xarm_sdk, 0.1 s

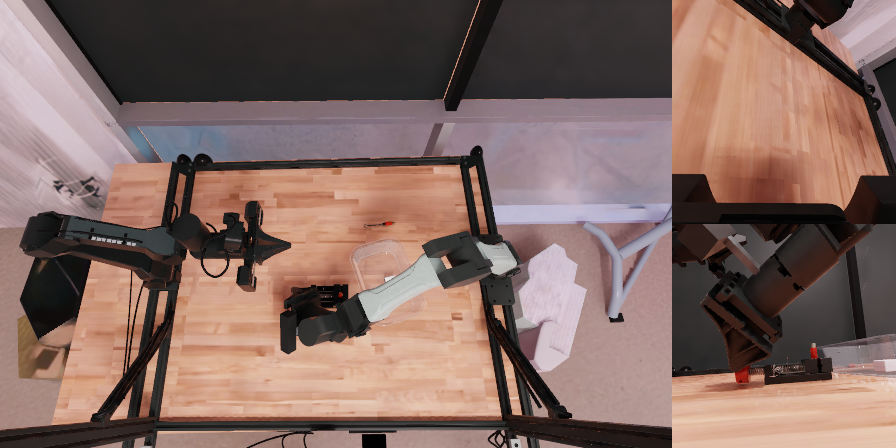R 543 76 44, 76 -44 -48, -3 -76 65, 40. Camera 447 323 1062, -1 -41 -91, -100 1 1
arm.set_servo_cartesian([542.8, 76.0, 43.7, 126.2, -36.3, 36.4])
arm.set_gripper_position(458)

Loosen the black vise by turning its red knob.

arm.set_servo_cartesian([536.0, 76.0, 28.5, 128.0, -34.3, 36.8])
arm.set_gripper_position(457)
